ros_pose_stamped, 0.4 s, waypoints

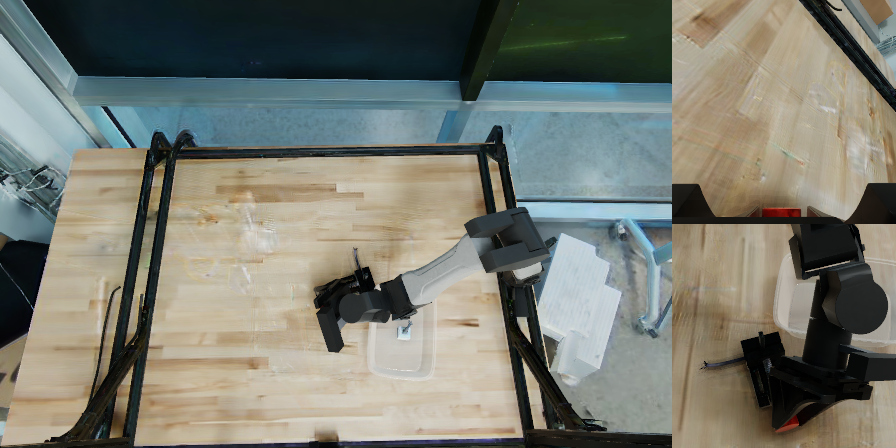R 475 49 30, 82 -17 -55, 26 -74 62, 41. Camera 446 319 1074, -1 -40 -92, -100 1 0
pose: {position: {x: 0.4745, y: 0.0490, z: 0.0299}, orientation: {x: 0.837, y: 0.274, z: 0.412, w: 0.236}}
gripper: {position: 0.0413}

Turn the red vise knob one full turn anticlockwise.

pose: {position: {x: 0.4731, y: 0.0496, z: 0.0276}, orientation: {x: 0.840, y: 0.273, z: 0.407, w: 0.234}}
gripper: {position: 0.0425}
